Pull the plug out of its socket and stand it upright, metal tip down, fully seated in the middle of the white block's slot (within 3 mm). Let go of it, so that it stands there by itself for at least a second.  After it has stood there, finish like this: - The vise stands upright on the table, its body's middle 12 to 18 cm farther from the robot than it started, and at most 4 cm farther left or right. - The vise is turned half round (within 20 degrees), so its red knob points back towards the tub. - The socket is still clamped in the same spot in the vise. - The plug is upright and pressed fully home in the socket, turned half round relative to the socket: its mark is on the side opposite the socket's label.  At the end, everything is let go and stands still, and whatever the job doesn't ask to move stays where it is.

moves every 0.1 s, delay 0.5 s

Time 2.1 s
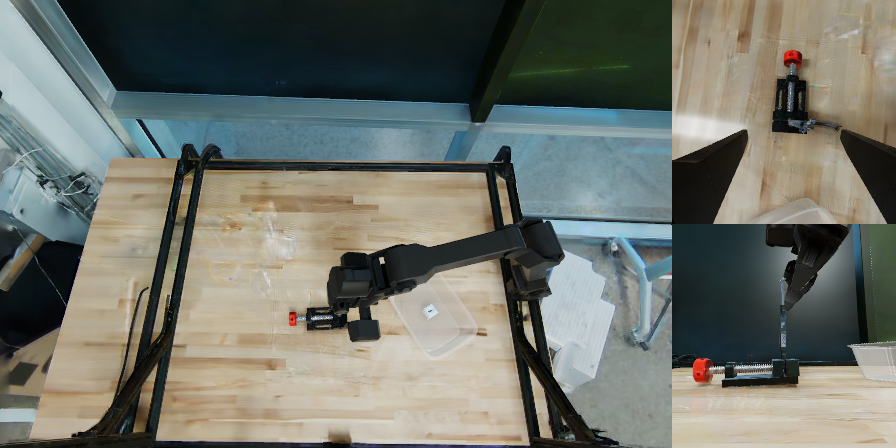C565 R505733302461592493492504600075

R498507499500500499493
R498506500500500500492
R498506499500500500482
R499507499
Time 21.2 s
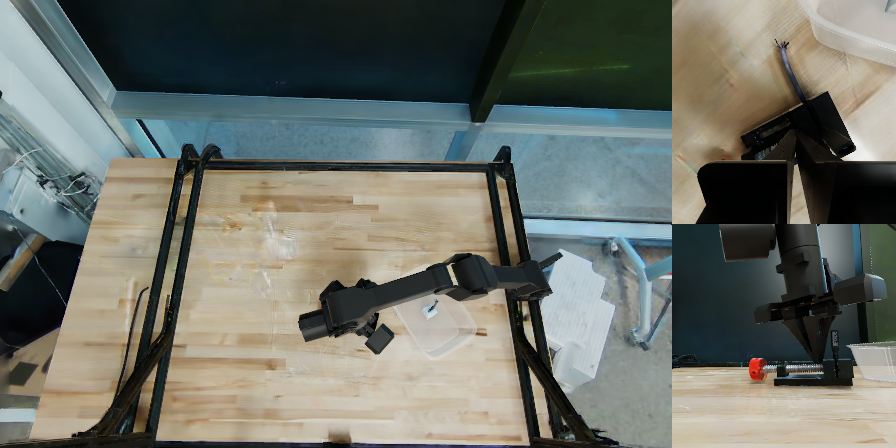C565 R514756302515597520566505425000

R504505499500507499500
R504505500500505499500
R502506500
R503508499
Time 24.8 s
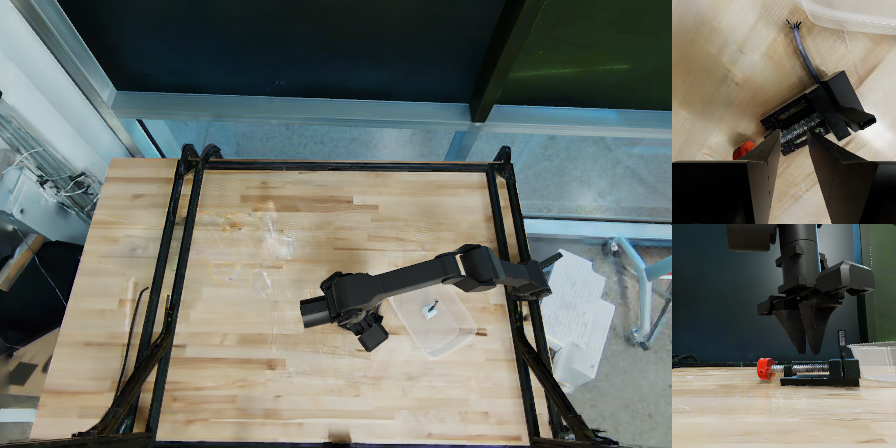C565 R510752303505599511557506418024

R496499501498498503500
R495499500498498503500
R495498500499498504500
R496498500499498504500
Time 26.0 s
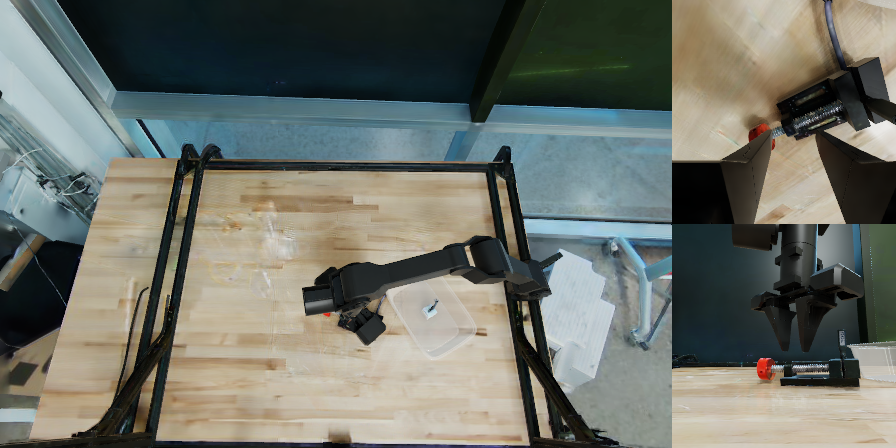C565 R504751304491599505562509422040

R500500499506442499500
R500500500506442499500
R500500500506442500500
R499500500506442500500
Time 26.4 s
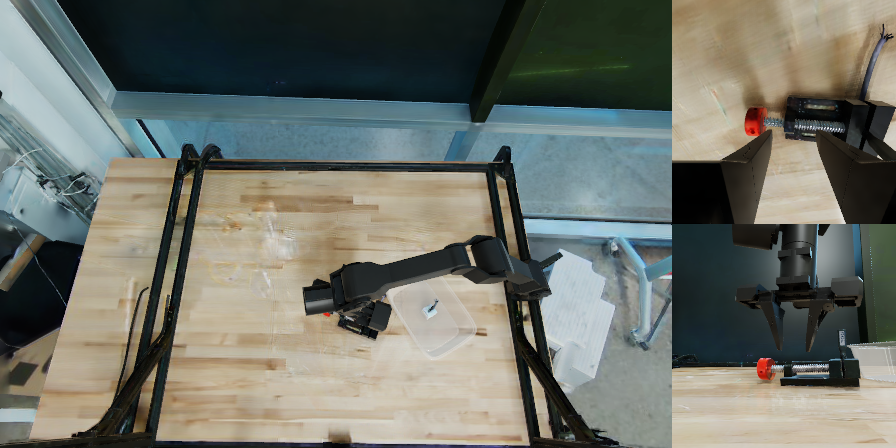C565 R504751303490599503598510483040

R500500500506442499500
R500500499504465499500
R500500499501488500500
hold
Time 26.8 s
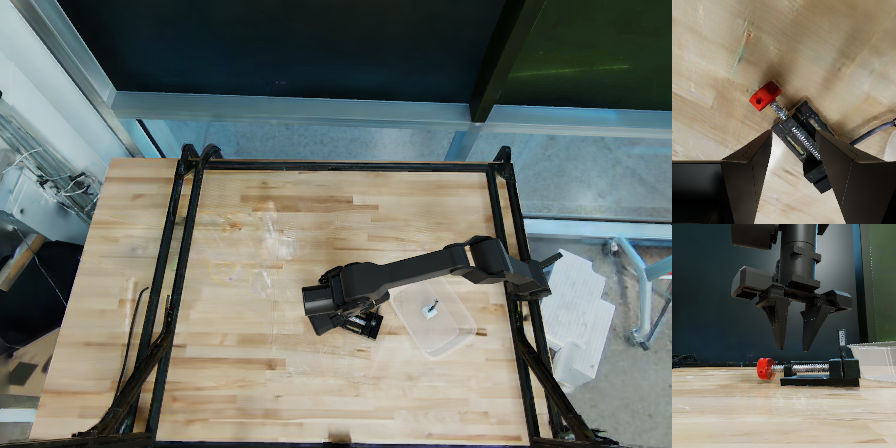C565 R505751302491600501579507561040

hold
hold
hold
hold
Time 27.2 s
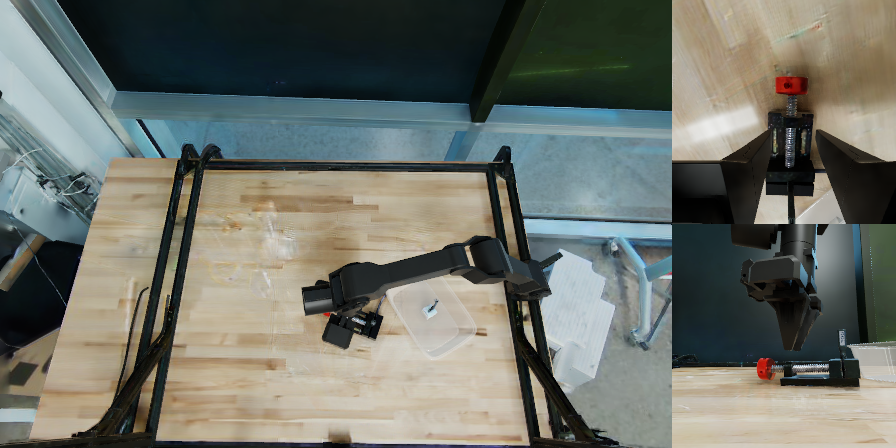C565 R506751302492600500540504592040

R499504500
R498506500
R499509500
R499508500
R499507499
R499506500
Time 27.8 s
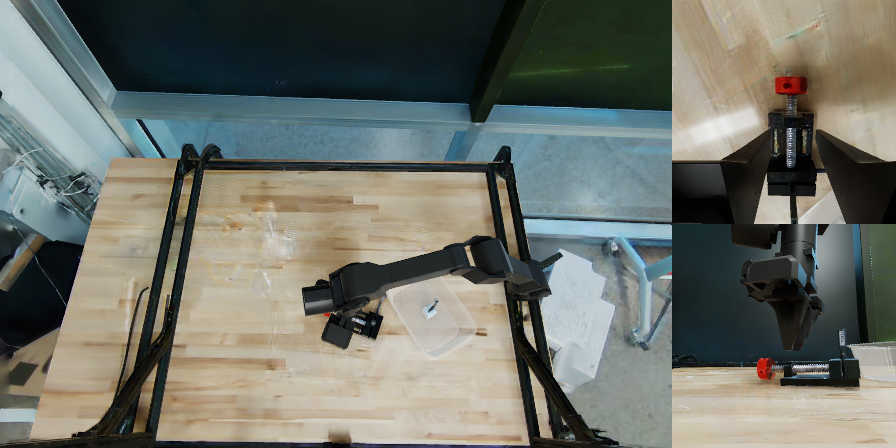C565 R506751302492600499540504592040

R500506500
R500506500
R500504500
R500504500
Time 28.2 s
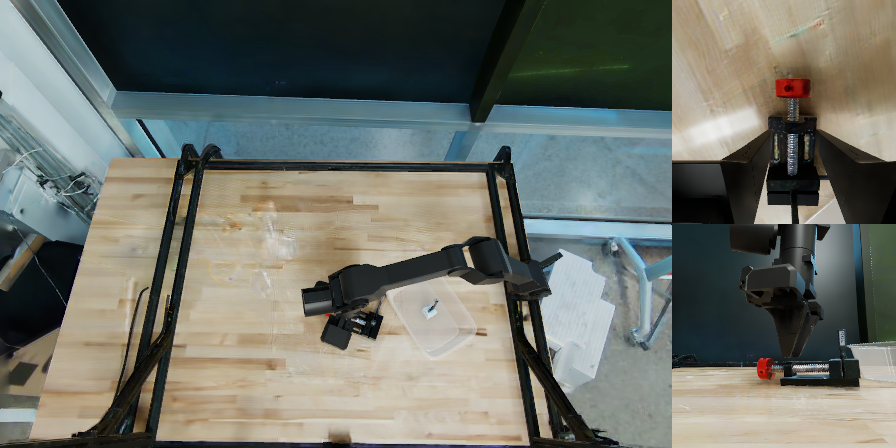C565 R505754302492600499540504592040

R500505501
R500506500
R500506500
R500504500
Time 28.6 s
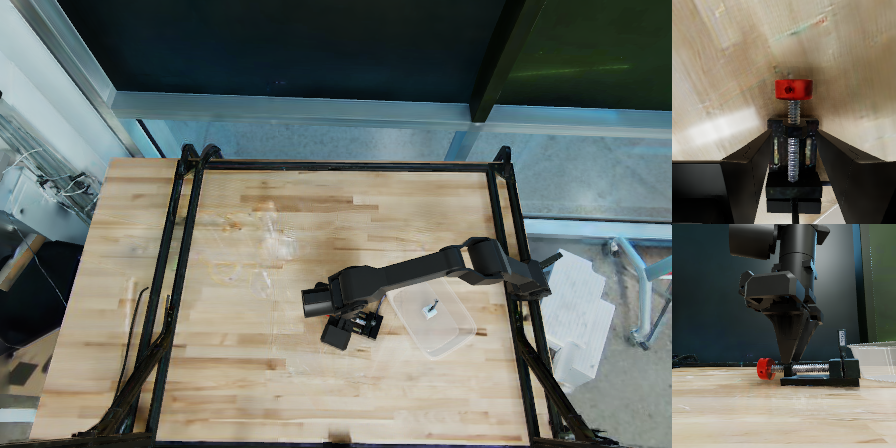C565 R505756302492600499540504592040

R500504500
R500505501
R500506500
R500506500
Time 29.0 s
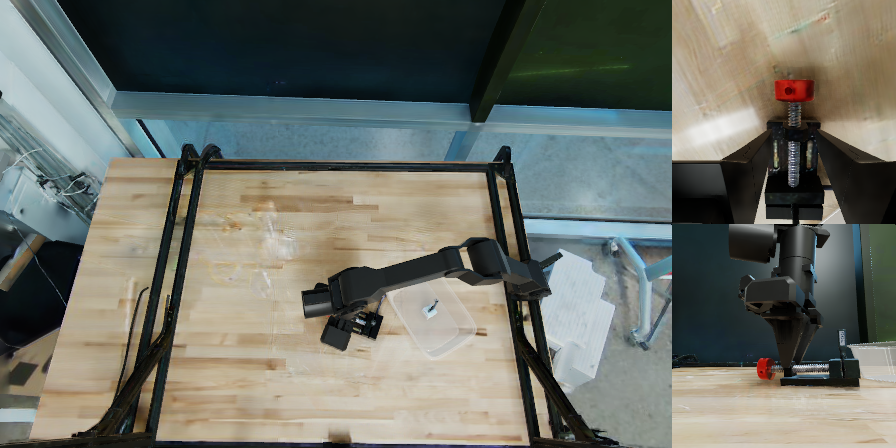C565 R505758302492600499540504592040

R500503500
hold
R500501500500499500460
R501501500500499500460
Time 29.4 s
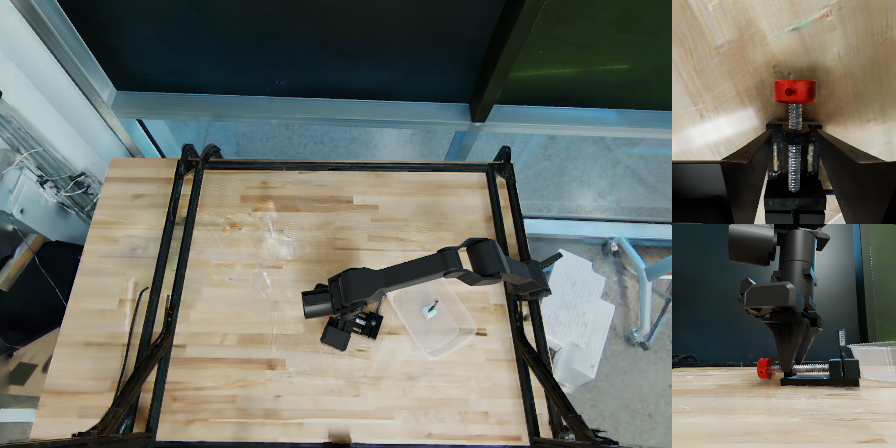C565 R505759302492600499540504592040

R500500500500500500475
R500500501500500500481
R500500501500500500481
R500500500500500500481
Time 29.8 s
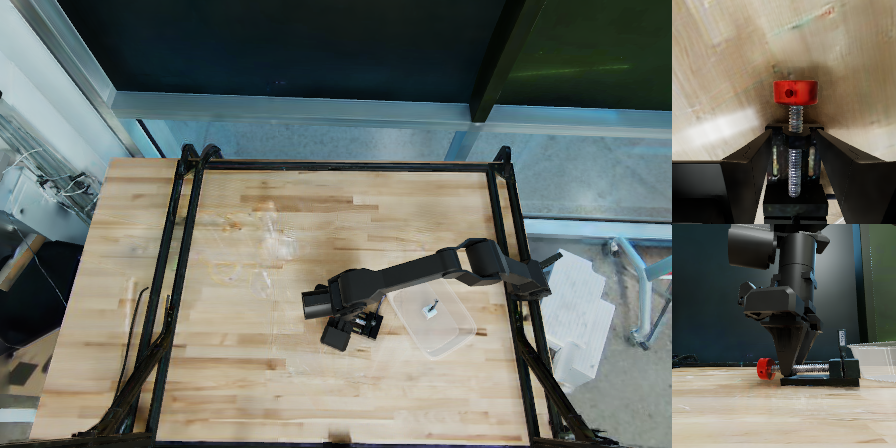C565 R505760302492600499539504592025

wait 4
R500494500
R501488501
R499488500
R498492499
R497495498
R499498499
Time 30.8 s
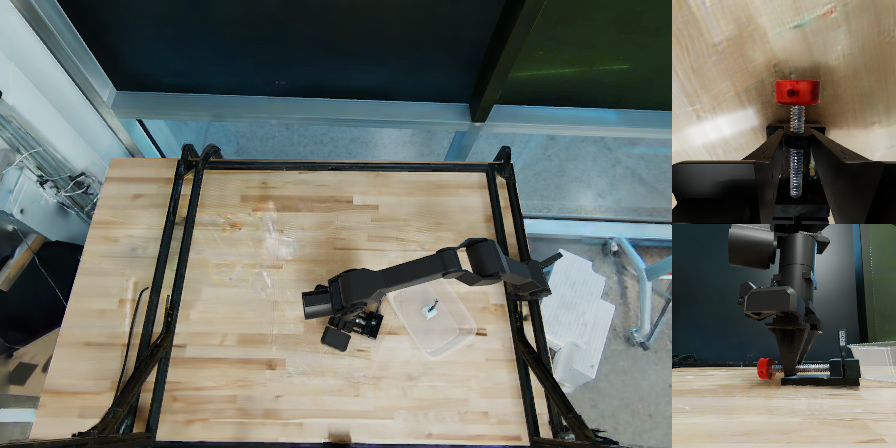C565 R505760302492600499539504592020

R499497499
R499497499
R499497500
R499498499
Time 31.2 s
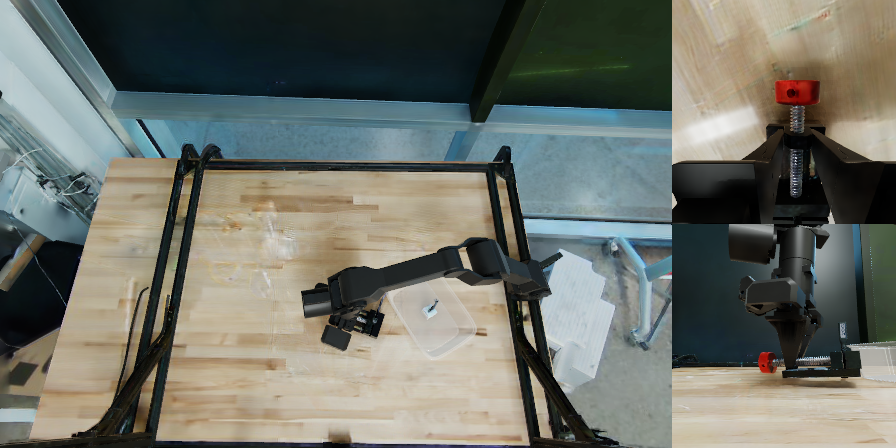C565 R505757302493600499539504592020

R499498499
hold
hold
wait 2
R500501499501492500490
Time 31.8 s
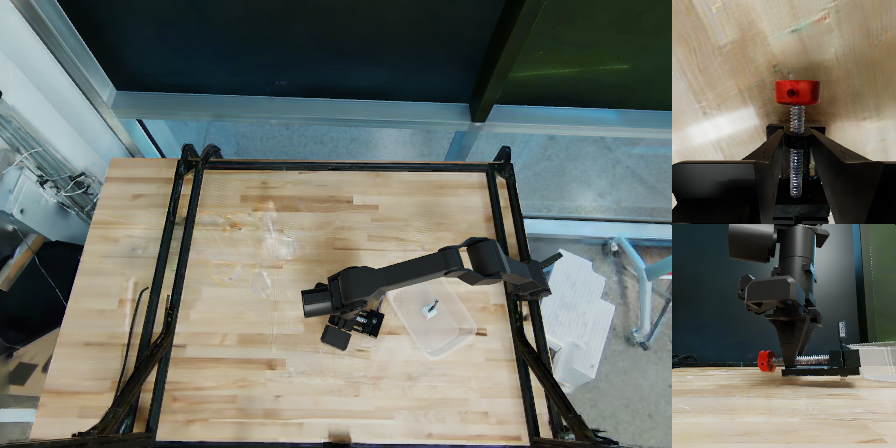C565 R505757302492600499539504592020

R500500500501484500490
R500500500501479500490
R500501500501480500490
R499500500500480500490
R499499500500480500490
R500499500501480501490
